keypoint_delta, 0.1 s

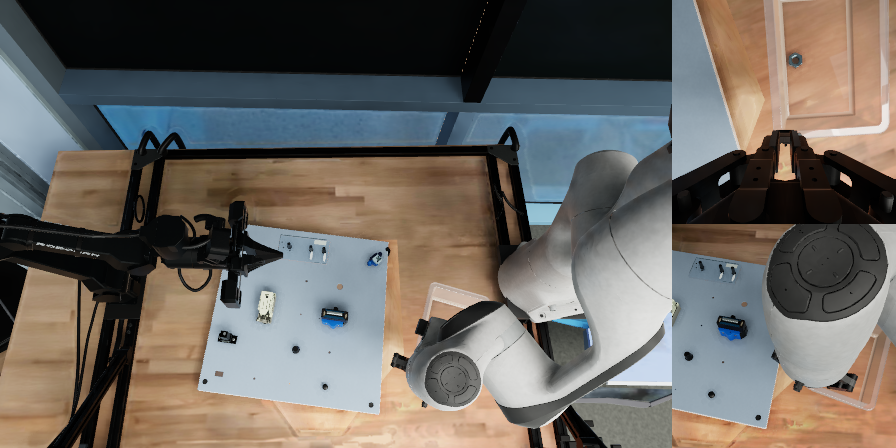R 174 956 104, 6 99 14, 94 -1 -35, 10. Camera 1070, 1 92 40, 100 -1 0

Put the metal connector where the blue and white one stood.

R467505486508500498490500505
